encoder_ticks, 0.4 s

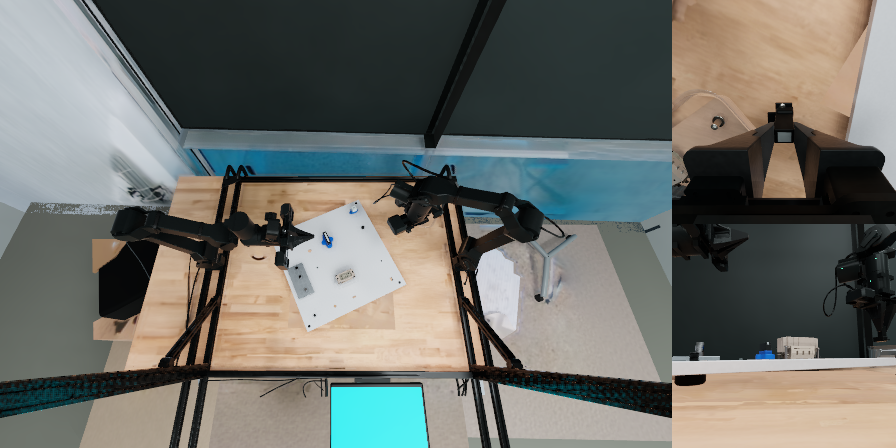R joints -29 82 60 -68 -1 36, 204 -108 108, 1 1 -100, 90 43 1, 16. Camera 459 307 1025, 1 -42 -91, -100 -2 -1
1721,2984,2728,1276,2037,2455,16

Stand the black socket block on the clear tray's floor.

1400,3041,2769,1289,2049,2133,0
